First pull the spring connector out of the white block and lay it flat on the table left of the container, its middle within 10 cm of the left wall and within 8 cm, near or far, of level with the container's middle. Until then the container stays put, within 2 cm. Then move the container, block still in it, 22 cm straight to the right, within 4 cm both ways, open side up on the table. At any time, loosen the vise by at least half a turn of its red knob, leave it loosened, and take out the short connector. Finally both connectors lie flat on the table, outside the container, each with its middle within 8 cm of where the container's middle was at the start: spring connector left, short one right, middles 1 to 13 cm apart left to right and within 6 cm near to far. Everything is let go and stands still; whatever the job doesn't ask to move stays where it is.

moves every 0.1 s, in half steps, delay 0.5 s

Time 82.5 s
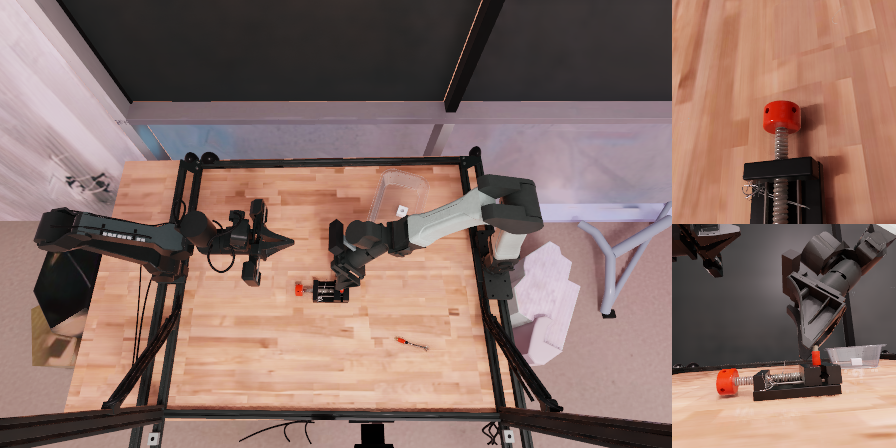C567 R503753315427564474501538592039

R513446506528496529500
R509448506522498526500
R505450505519498523500
R504452503517498523500
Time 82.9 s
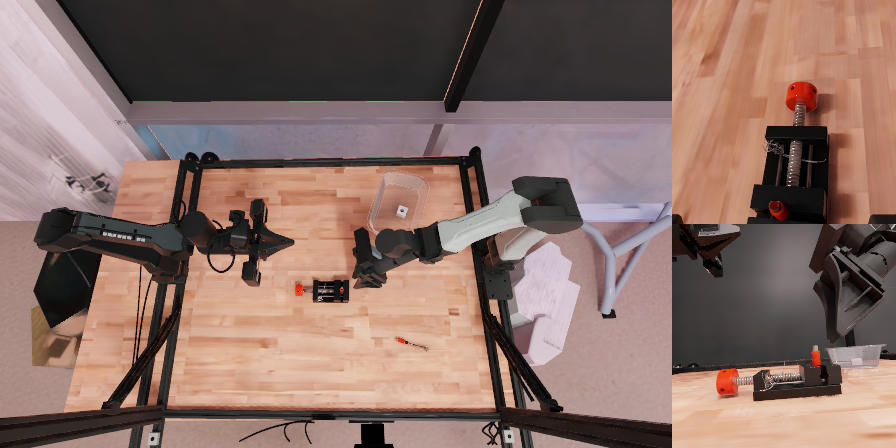C567 R514749314422559480490520597028

R498454502515498521500
R498456498513498518500
R498456498511498518500
R503458496509498518500
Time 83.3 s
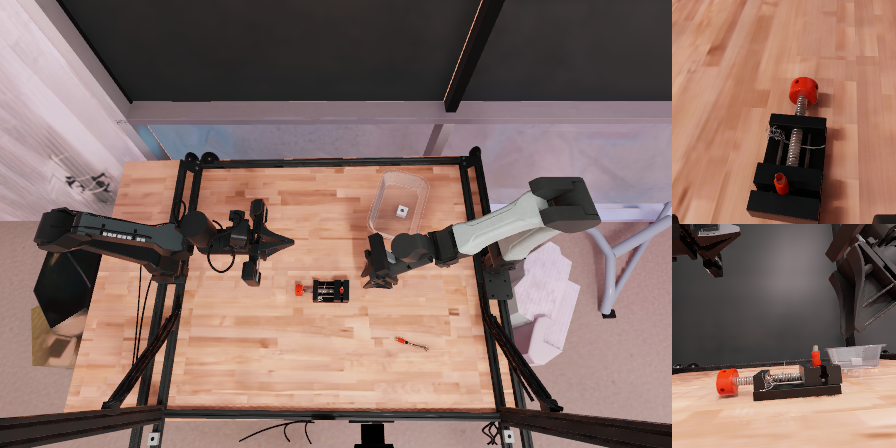C567 R519747314419556483486509599029

R502460498507498517500
R496462499508500515500
R492462501508500515500
R488460500507500517500
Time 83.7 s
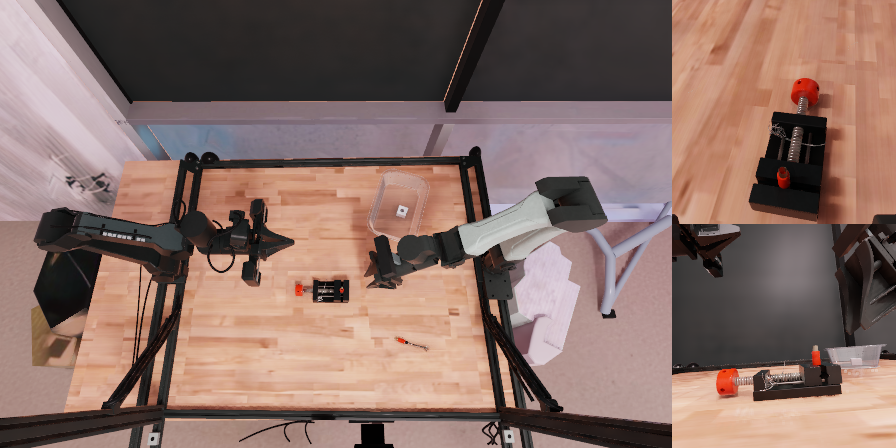C567 R521747314418554484485506599029

R488460500507500517500
R488460502508500515500
R489464502506500513500
R491476503503500509500
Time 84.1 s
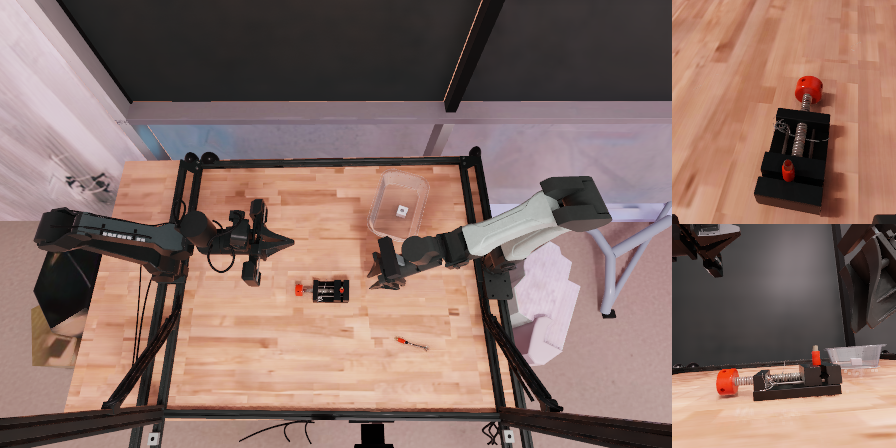C567 R523746313417554484484505599029

R494488501
R496494499
R496496499
R498496498
